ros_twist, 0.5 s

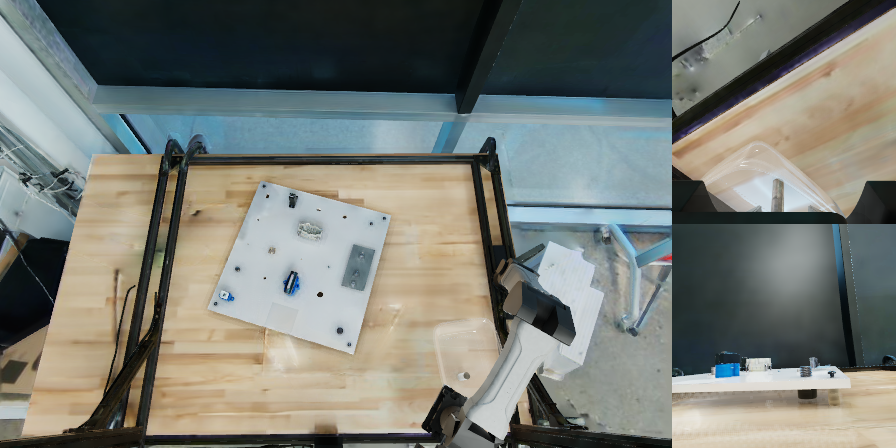R 174 276 81, -10 -16 -98, 85 -53 0, 40. Camera 448 294 1081, -1 -39 -92, -100 0 1

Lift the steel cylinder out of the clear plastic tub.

twist: {linear: {x: -0.029, y: -0.047, z: 0.003}, angular: {x: 0.00, y: 0.00, z: -0.01}}
gripper: {position: 0.040}
